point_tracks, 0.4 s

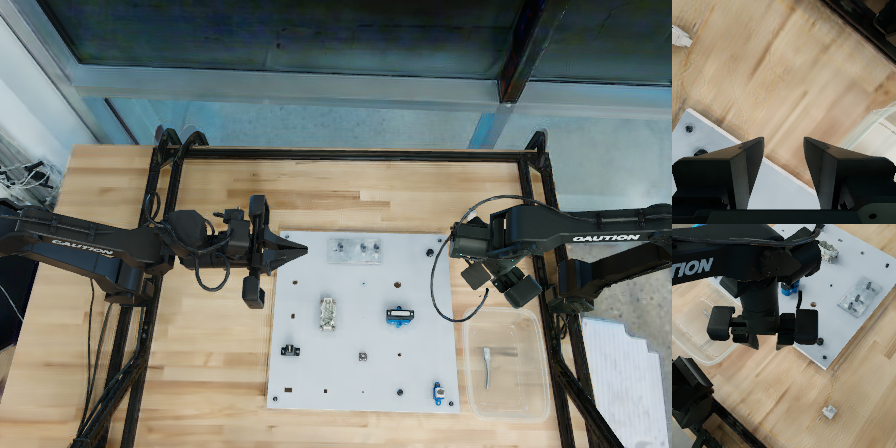R 314 96 1004, 5 35 94, 57 76 -31, 36. Camera 1052, 0 -41 -91
0: (504.0, 253.9, 0.891)
1: (479.0, 260.1, 1.013)
2: (497.0, 281.3, 0.995)

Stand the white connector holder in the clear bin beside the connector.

0: (499.4, 220.2, 0.919)
1: (478.5, 231.0, 1.041)
2: (488.9, 254.4, 1.019)
